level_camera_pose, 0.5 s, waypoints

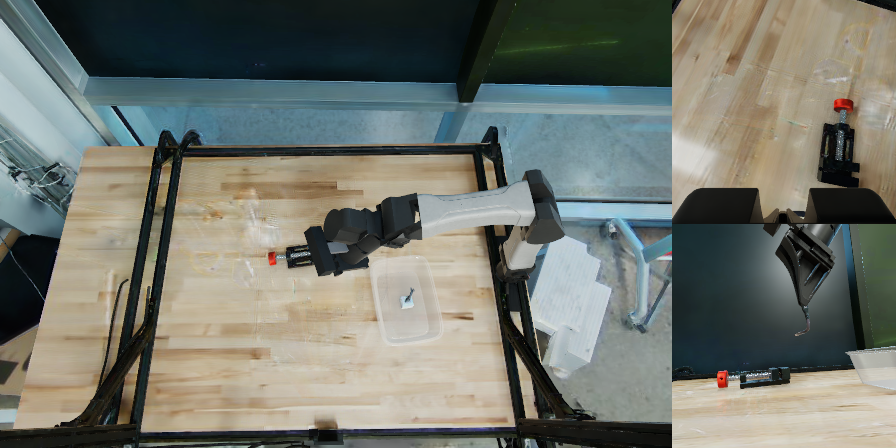R 15 914 294, -54 83 -15, -32 -4 95, 5. Camera 1072, 0 92 40, 100 0 0
R504729324446583485468496595005

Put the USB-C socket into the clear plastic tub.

R533735300481598500452491587000
